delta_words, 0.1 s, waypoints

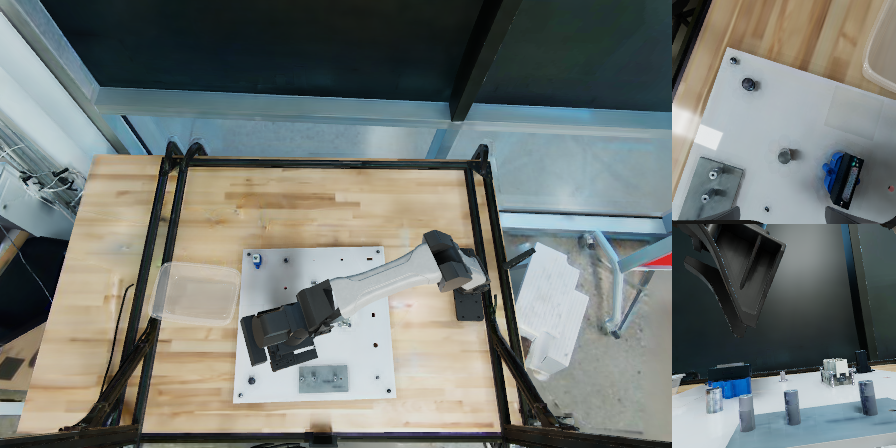R -63 945 133, -37 92 -13, -34 0 94, 74. Camera 1063, 3 91 40, 100 -3 0

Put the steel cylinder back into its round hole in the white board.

R left 2 up 4 tipleft 1 open 1
